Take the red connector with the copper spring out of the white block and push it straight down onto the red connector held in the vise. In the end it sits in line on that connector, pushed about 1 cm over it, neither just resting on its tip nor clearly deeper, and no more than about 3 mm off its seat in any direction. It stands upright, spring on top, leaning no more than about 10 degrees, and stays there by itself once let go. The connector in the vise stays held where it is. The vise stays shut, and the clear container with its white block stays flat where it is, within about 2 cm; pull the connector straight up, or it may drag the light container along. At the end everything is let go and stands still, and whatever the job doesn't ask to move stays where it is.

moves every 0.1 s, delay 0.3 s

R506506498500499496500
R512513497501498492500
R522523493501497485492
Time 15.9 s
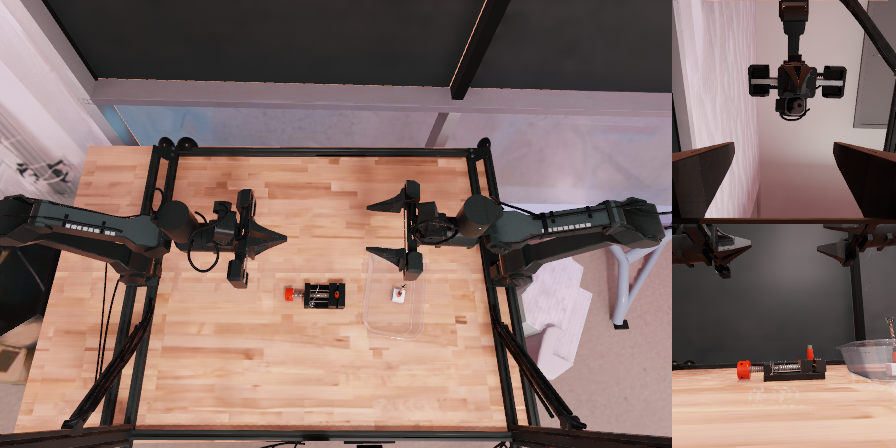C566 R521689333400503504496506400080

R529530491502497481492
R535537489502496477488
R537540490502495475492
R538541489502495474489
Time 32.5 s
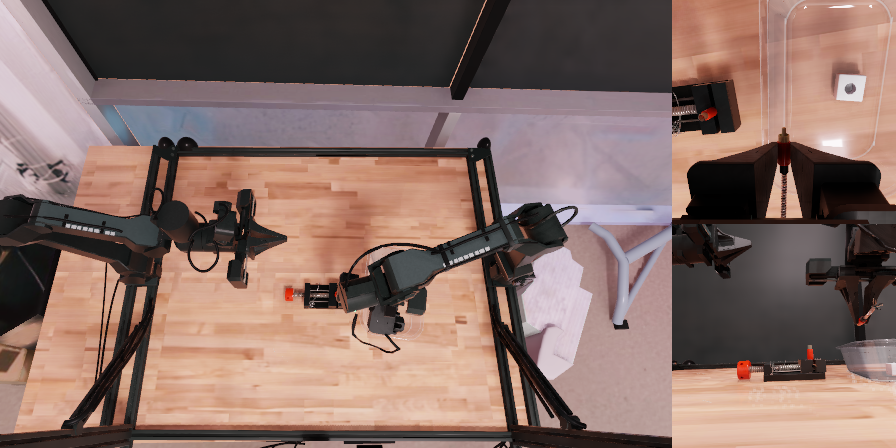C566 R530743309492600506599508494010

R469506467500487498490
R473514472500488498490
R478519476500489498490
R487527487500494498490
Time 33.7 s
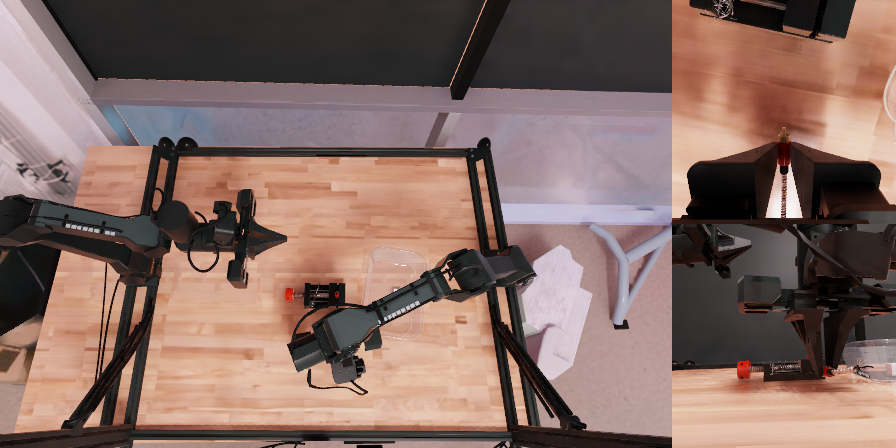C566 R511761288498600505597500524010

hold
hold
hold
R499501500
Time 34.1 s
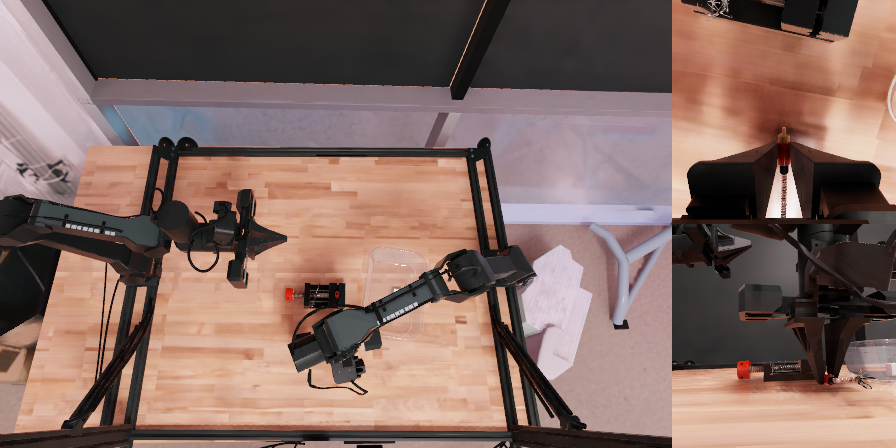C566 R511763288499600505597500524010

R500503499
R500503499
R500503500
R500502500
hold
R500500500500500500514
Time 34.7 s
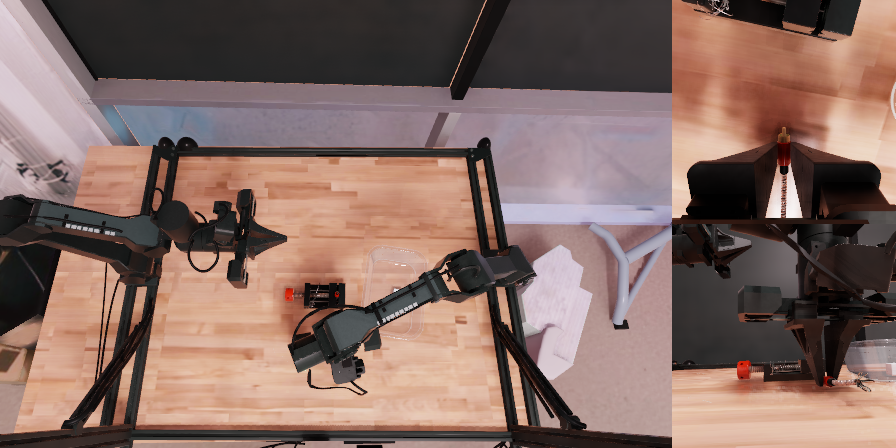C566 R511764288498600505597501524010

R500500500499500501512
R500500500500500500510
hold
hold
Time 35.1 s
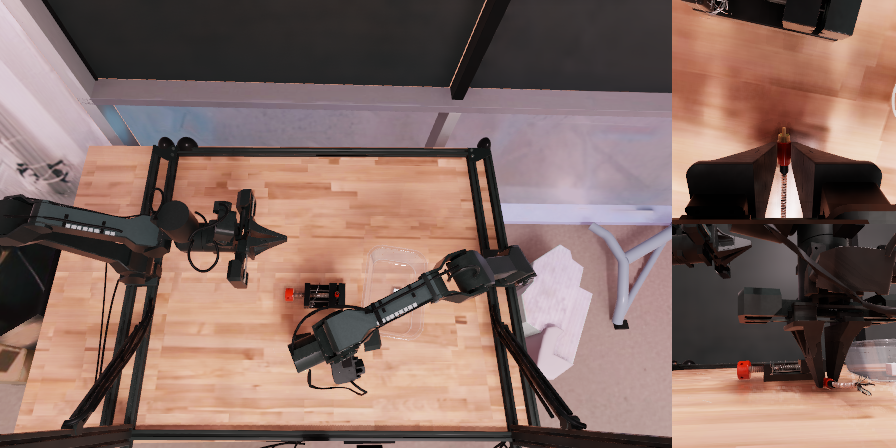C566 R511764288498600505597501524020

hold
R499499501503500501500
R499498502507500502500
R500497500513500503500
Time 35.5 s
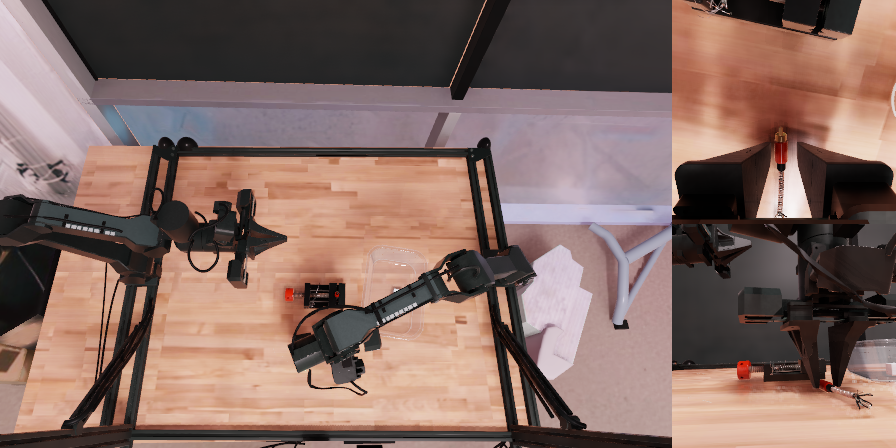C566 R511764288498600505597500524020

R501495499516500503500
R501496498518500503500
R501498498519501504500
R501500498518501504500
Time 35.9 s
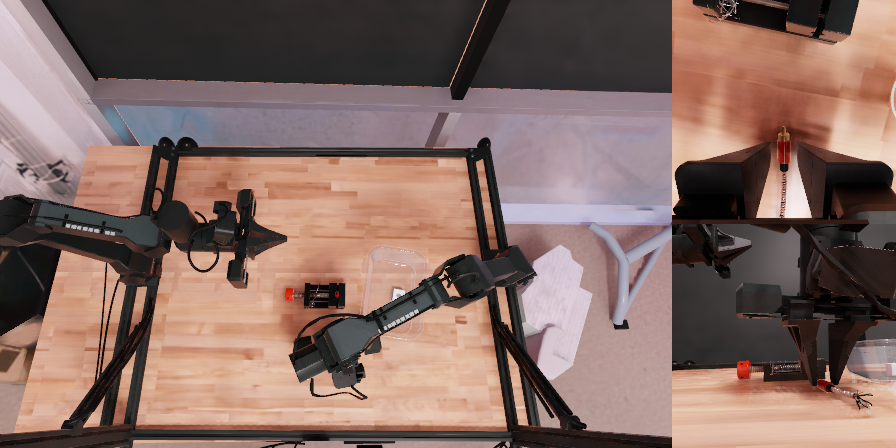C566 R510763288494598519597501524020

R501500498516500503500
R500500499511500502500
R499500500507500501500
R500501500503500500500
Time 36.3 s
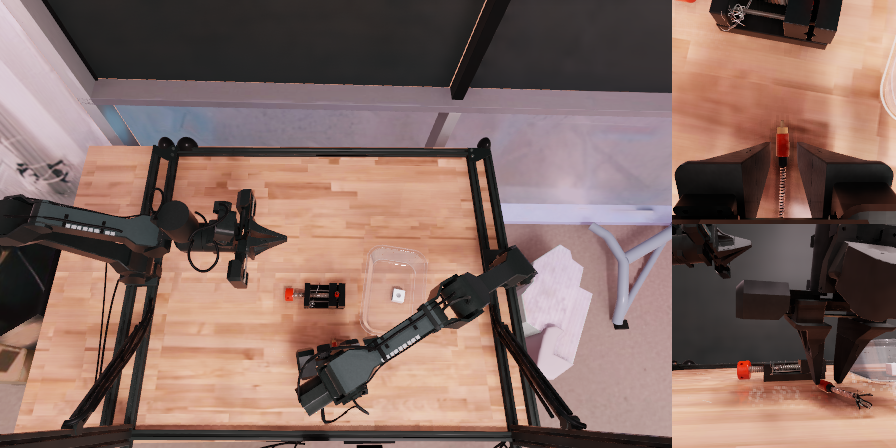C566 R511762288491591540597500524020

hold
hold
hold
hold
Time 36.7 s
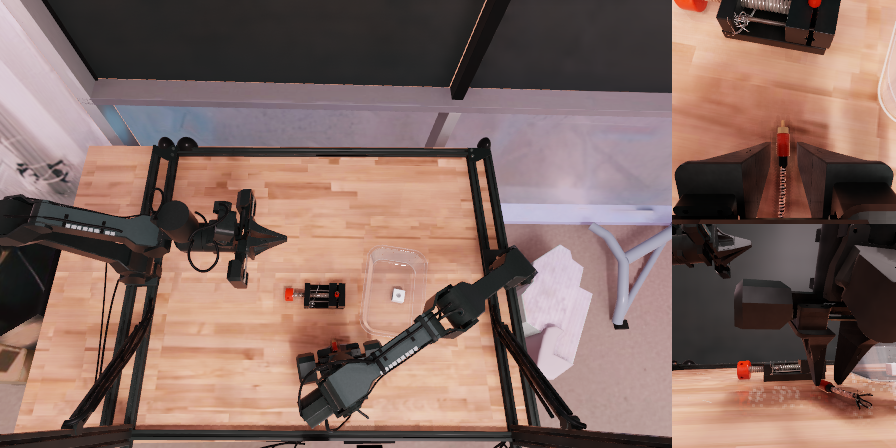C566 R510762288489587548597499524020

R500502499
R499503498
R499504498
R499504500
R500503500
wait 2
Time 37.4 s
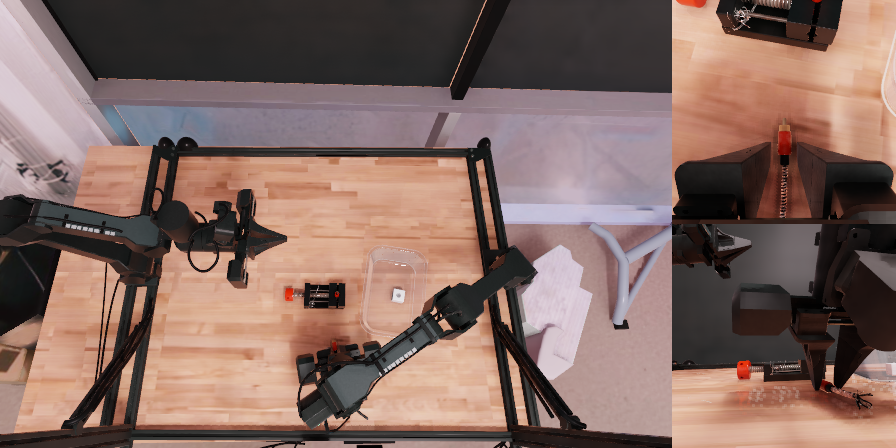C566 R510764287490587548597498524020

hold
R500500500500500501479
R500500500500500500479
R500500500500500500489
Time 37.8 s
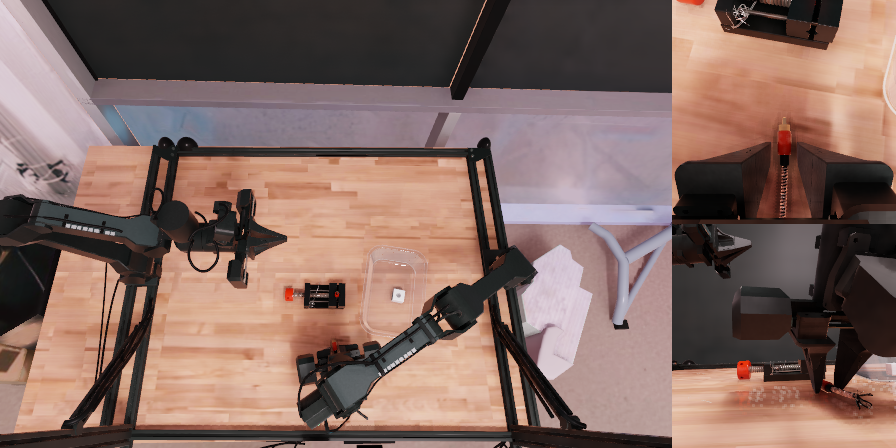C566 R510764287490587548597498524020

R499499499500500500490
R500500499500500500490
R500499500500500500490
hold
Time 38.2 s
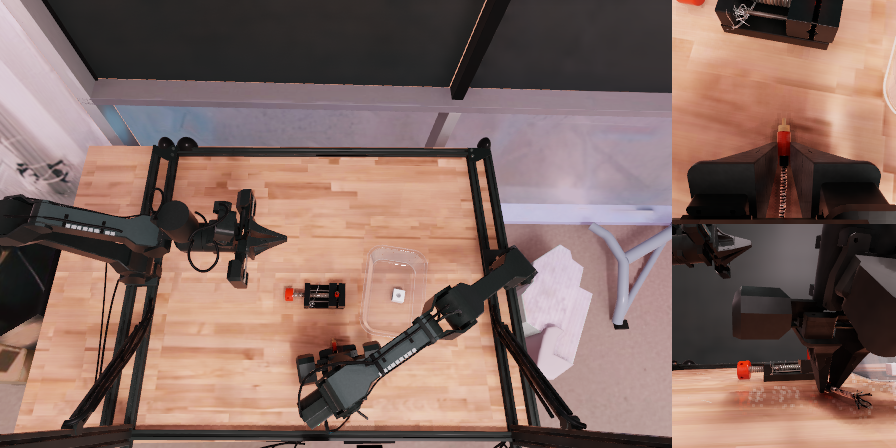C566 R510764287489587548597499524010

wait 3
R500495500
R500490500
R500478500
R500469500
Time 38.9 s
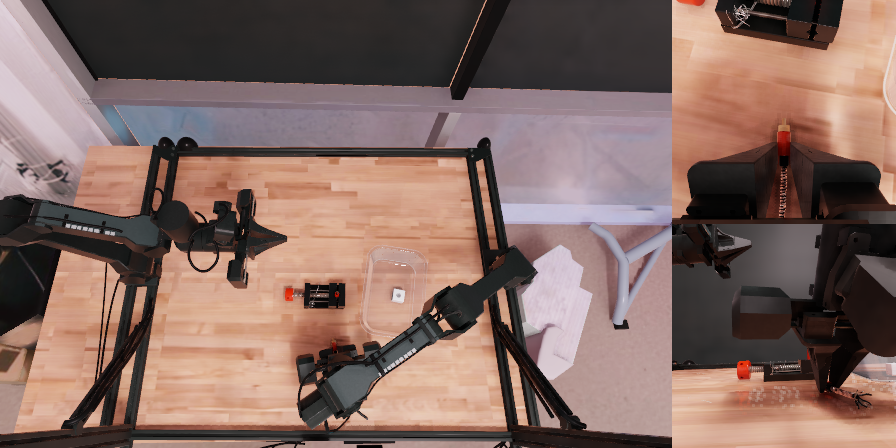C566 R510764287490587548597498524010

R497462501496503505490
R498477501496503504490
R498493501498502502490
hold
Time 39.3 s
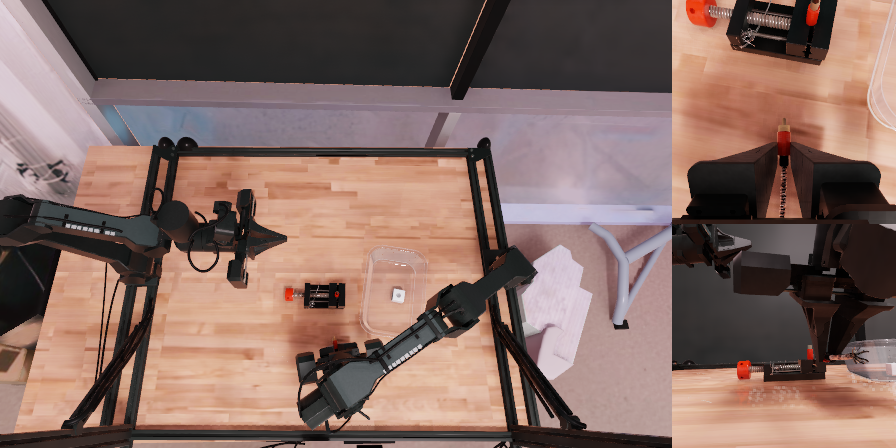C566 R510754288489587547597500524010

hold
hold
hold
R498500500498503503490
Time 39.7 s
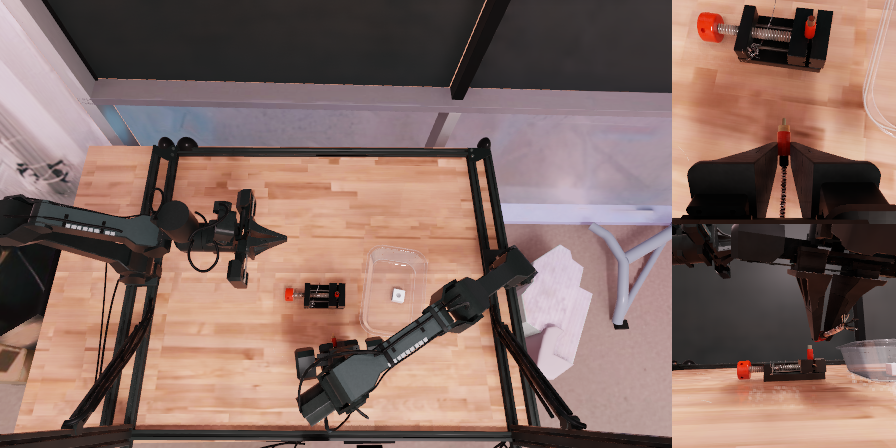C566 R509751288487588545598504521010

R495500502495506505490
R491500503490511510490
R487498505487515513490
R486498507485518515490
R486497509483519515490
R487497511482519516490
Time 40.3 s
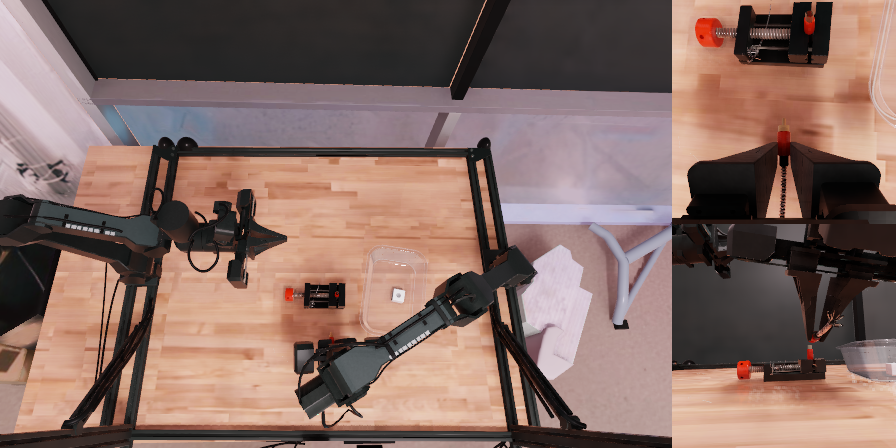C566 R506751289482591537598517507010

R488496511482520516490
R491495512482519515490
R492495513481518515490
R494494514481518515490
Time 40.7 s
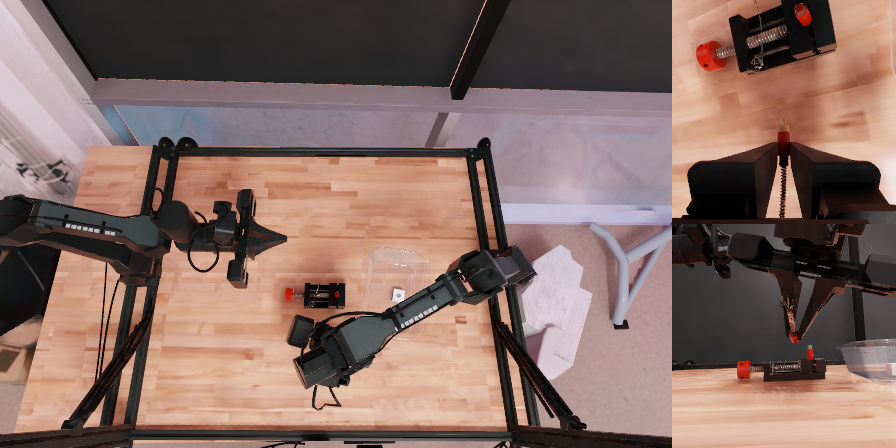C566 R501749293469593522590536475010

R496494515481518515490
R498493515481517514490
R500493516481516514490
R503493517480515514490
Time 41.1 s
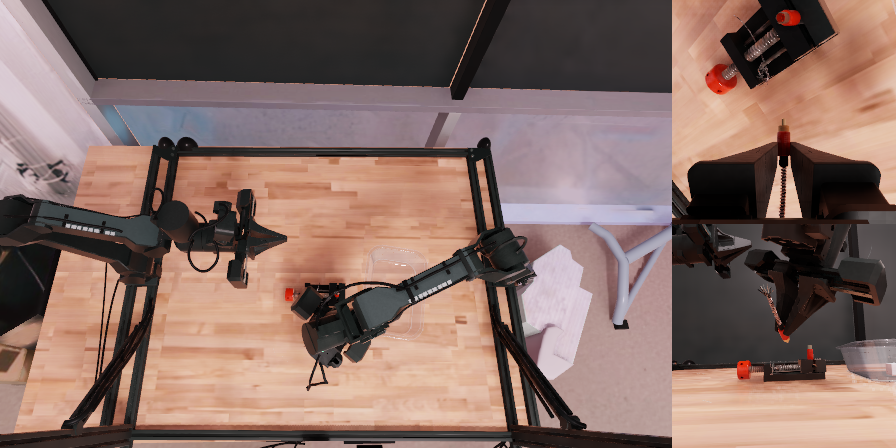C566 R498747298454588509571543444010

R505494517480514514490
R508492516480513514490
R510492517481513514490
R514492517481512514490
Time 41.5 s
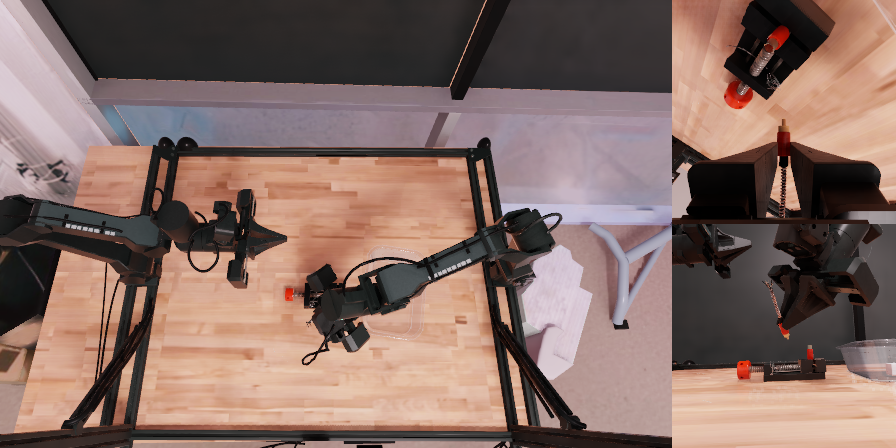C566 R499744304440580499551538422010

R516492518480511514490
R517493516482509513490
R517494513484507511490
R514498509489505508490
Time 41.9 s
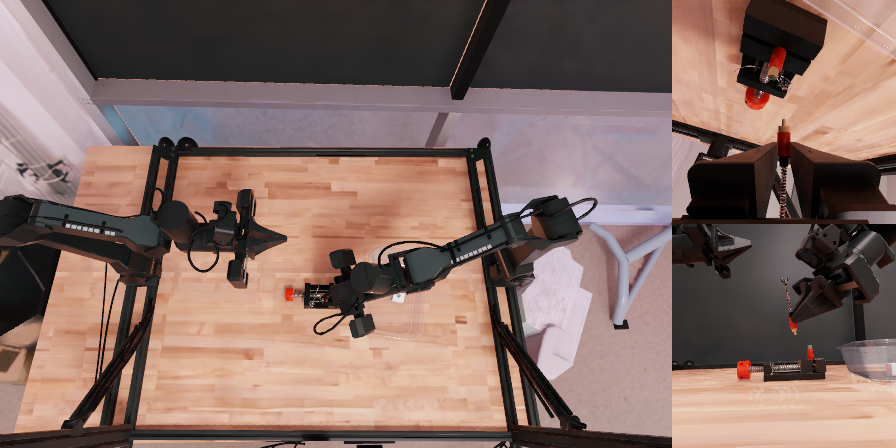C566 R504740311422563491527520406010

R511502506492503506490
R505507503496502503490
R502508501
R500507500
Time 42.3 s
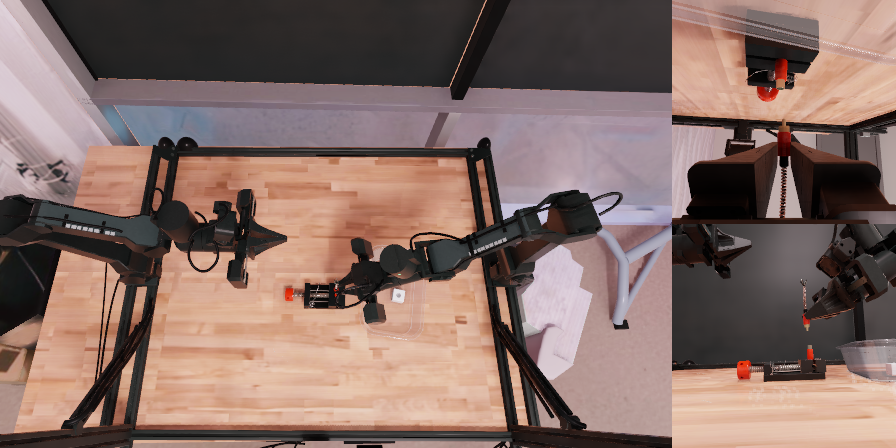C566 R509739315414550488517506402010

R500505500
R500502501
hold
hold
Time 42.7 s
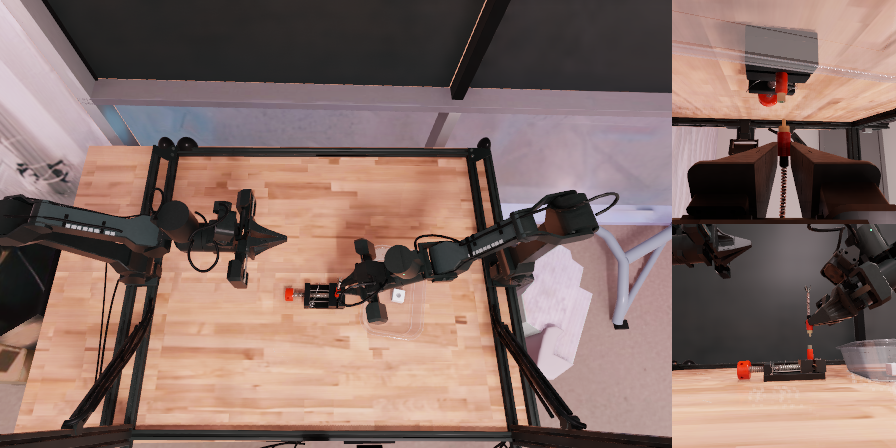C566 R510741316414549488517505402010

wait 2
R499502500500500501490
R500505501499500502490
R500506500499499503490
R500504501
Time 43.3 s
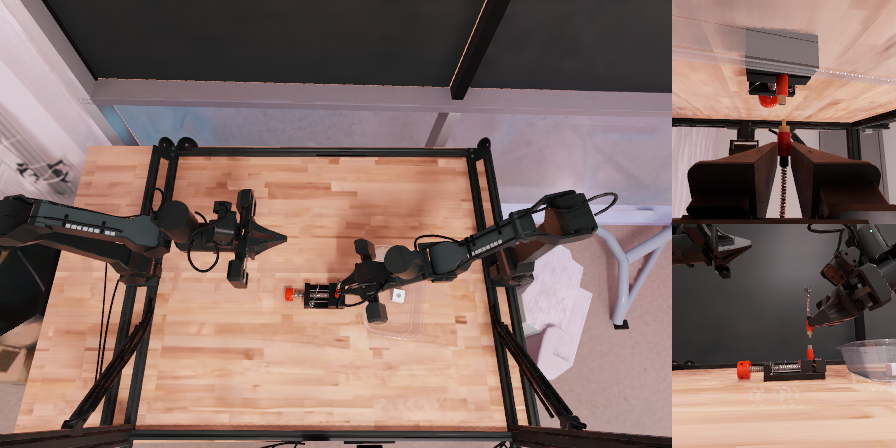C566 R510742316414549488517505402010

R500503500
R500502500
R500504500
R500504500
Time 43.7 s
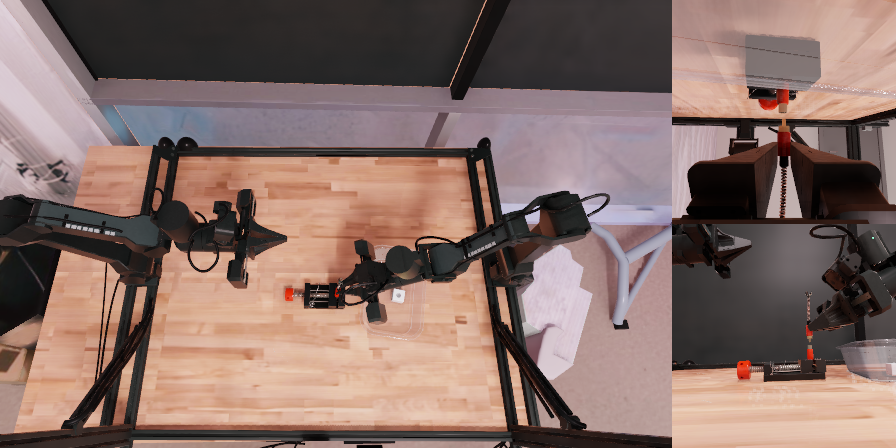C566 R509744316412546487517504402010

R500505500
R500505500
R500506500
R500506500
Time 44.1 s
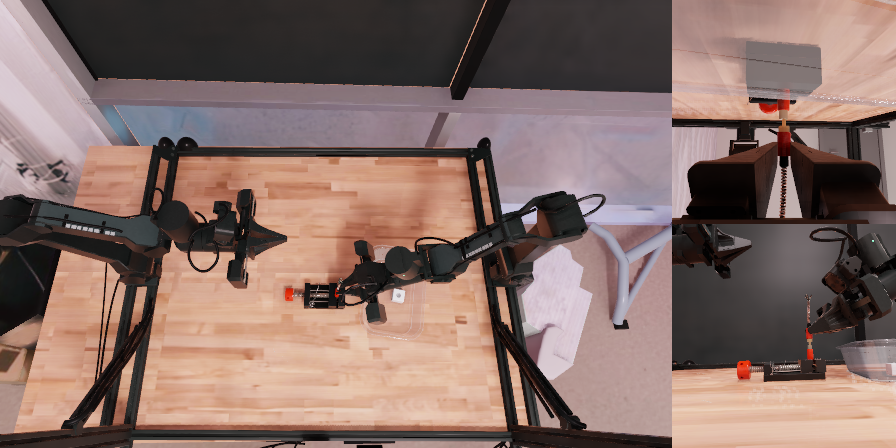C566 R509745316412546487517504402010

R501505499
R500504500
R501506500
R501506500
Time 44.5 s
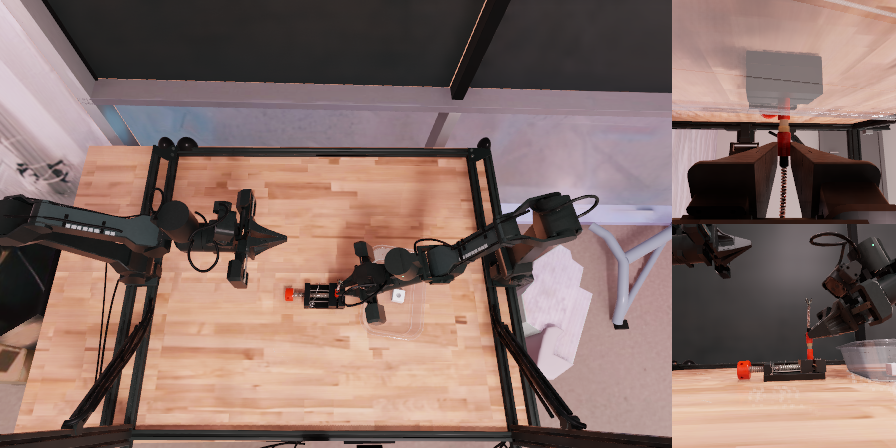C566 R509747316412546487517504402010

R501505500
R501503500
R500500500
R500500500500500500490
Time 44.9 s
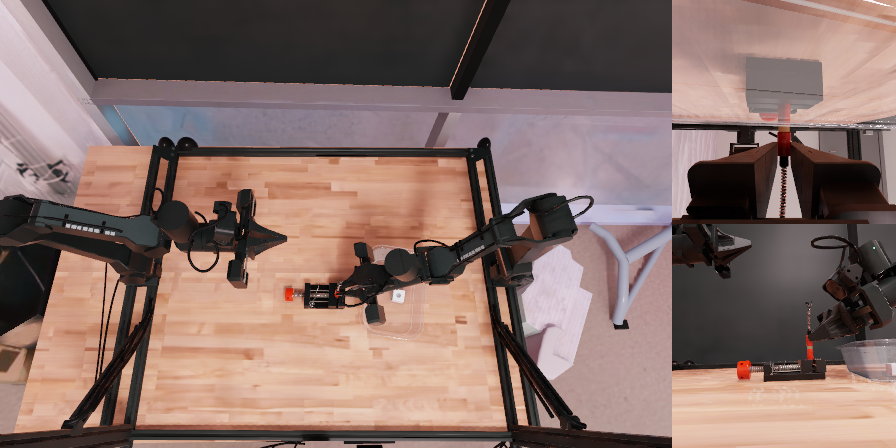C566 R509748316412545487517505401010

hold
hold
hold
hold
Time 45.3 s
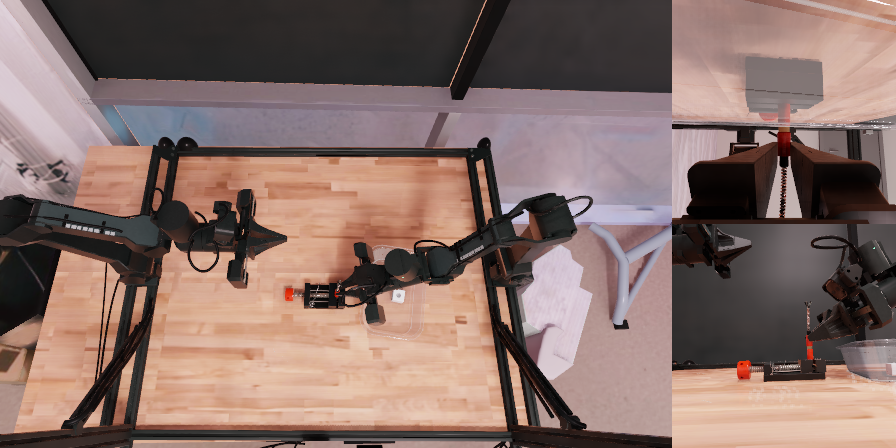C566 R509748316412545487517505401010

R500501500500500500522
R500501500500500500522
R501501500500500499518
hold
hold
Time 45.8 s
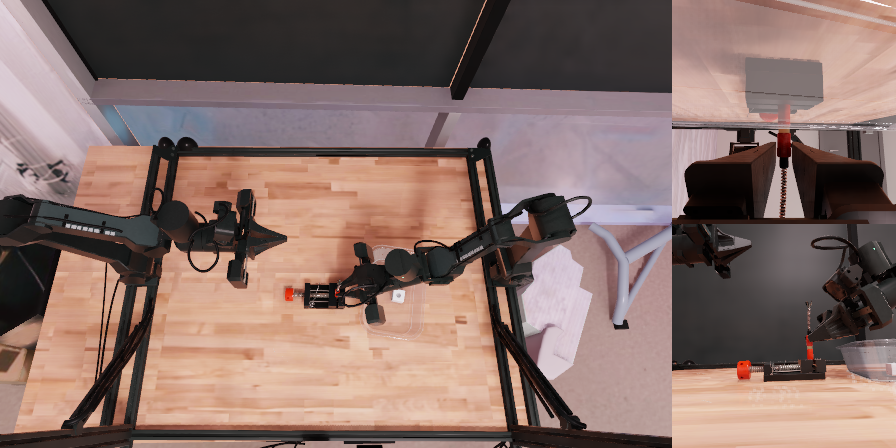C566 R509748316412545487517505401020

hold
hold
R506494501500500501509
R513489502500500501509
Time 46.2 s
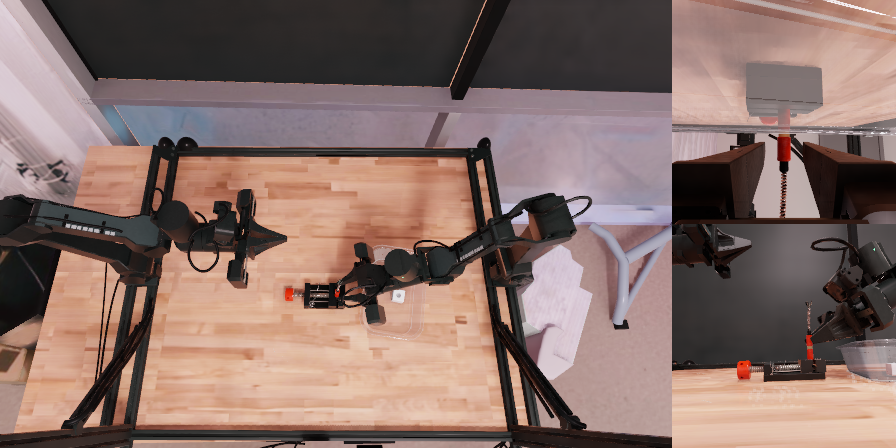C566 R510749316412546487517505402030

R525479504500500500506
R533470505
R534464505
R531463505
R518478503
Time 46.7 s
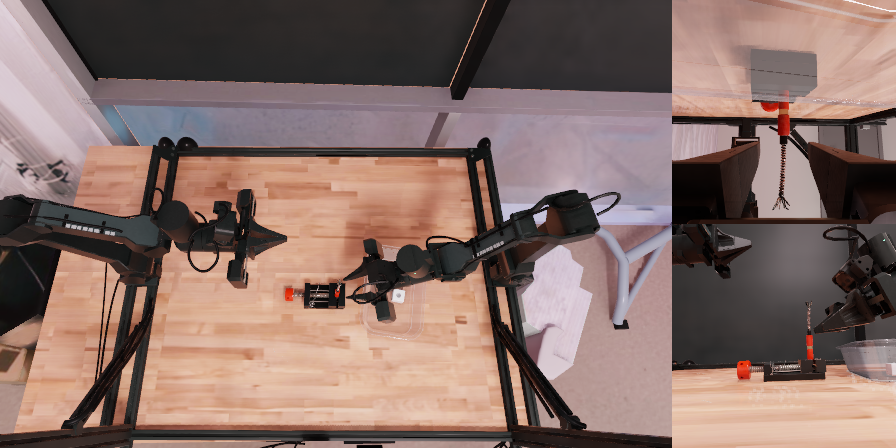C566 R516742317412545487517505402038

R507494501
hold
hold
hold
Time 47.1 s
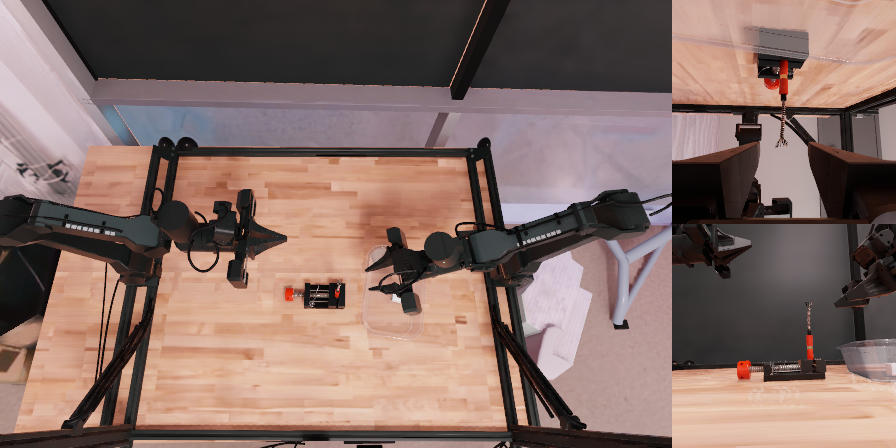C566 R526731319412545487517504402038

hold
hold
hold
hold
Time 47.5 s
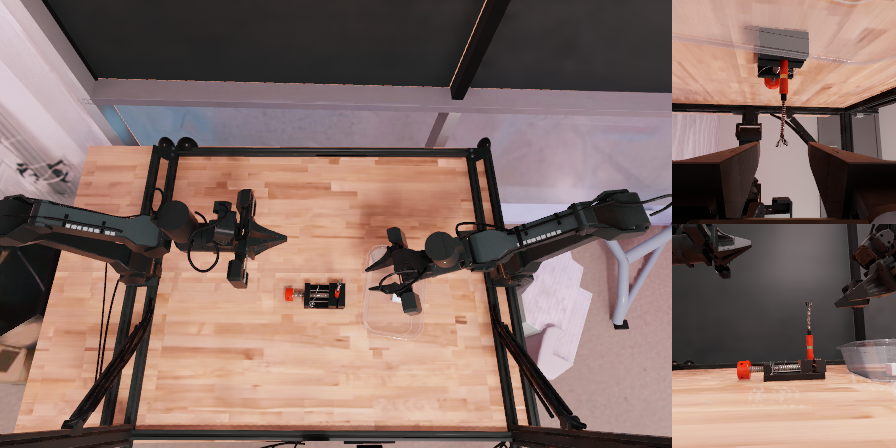C566 R526731319412546487517504402038

hold
hold
hold
hold
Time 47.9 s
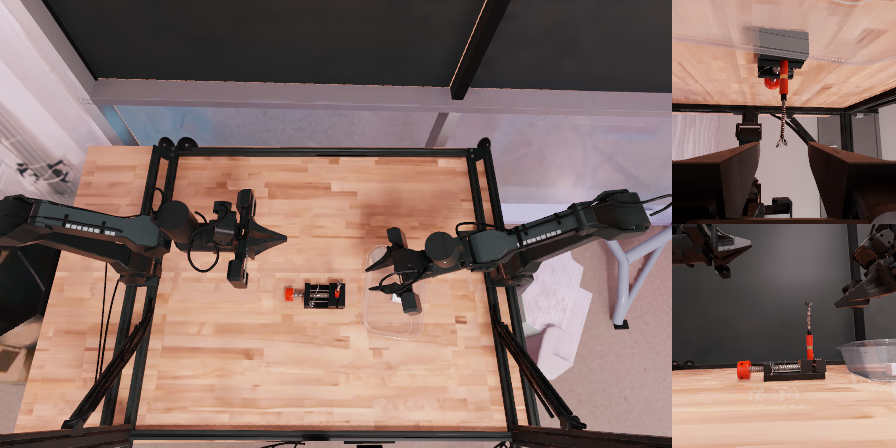C566 R526731319412546487517504402038

hold
hold
hold
hold
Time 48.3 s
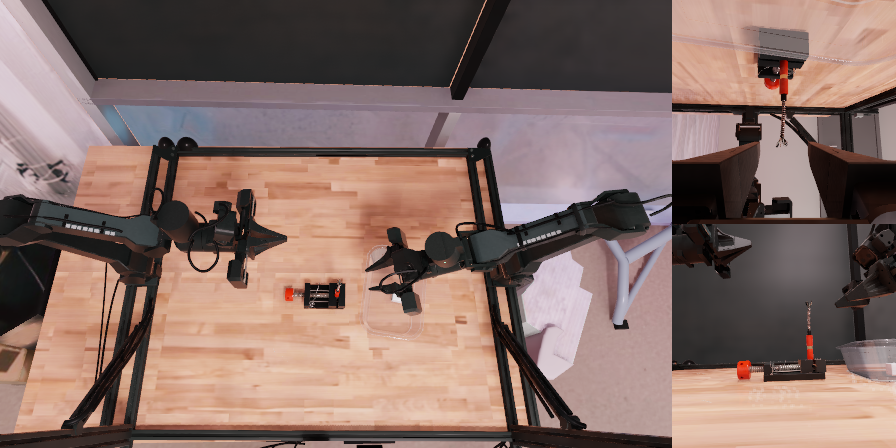C566 R526731319412546487517504402038

done
